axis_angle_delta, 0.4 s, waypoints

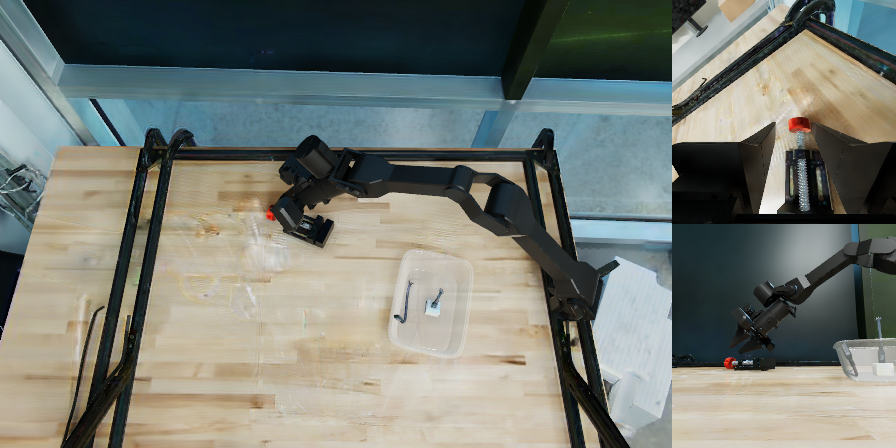R 604 -206 67, 75 -4 -66, -37 -85 -38, 41. Camera 474 304 1036, 1 -43 -90, -100 -1 0

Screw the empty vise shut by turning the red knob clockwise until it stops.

position: 0.5 -0.1 -3.5; rotation: 0.72 0.20 -0.66 1.3; gripper: 4.2
